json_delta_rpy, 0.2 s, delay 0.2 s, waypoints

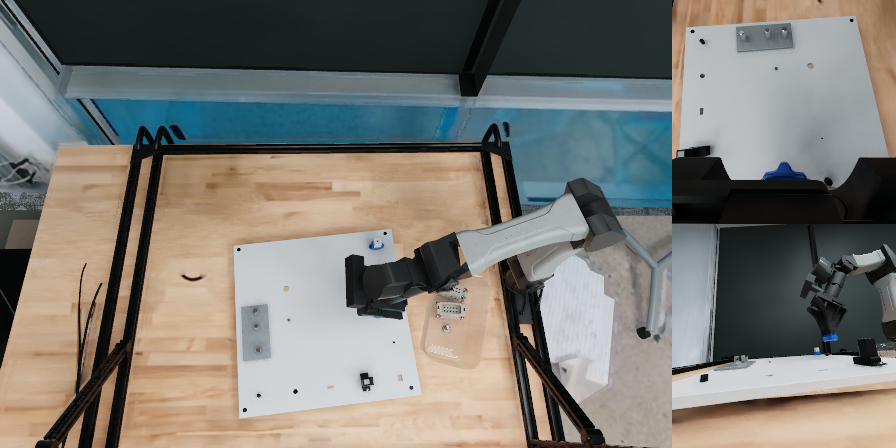R 340 73 113, 50 0 -87, 2 -100 1, 45. Camera 446 308 1057, -2 -40 -92, -100 1 1

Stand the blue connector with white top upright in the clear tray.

{"arm": {"position": {"x": -34.5, "y": 10.0, "z": 8.8}, "rotation": {"roll": -0.3, "pitch": -0.2, "yaw": -1.8}, "grip": 0.48}}
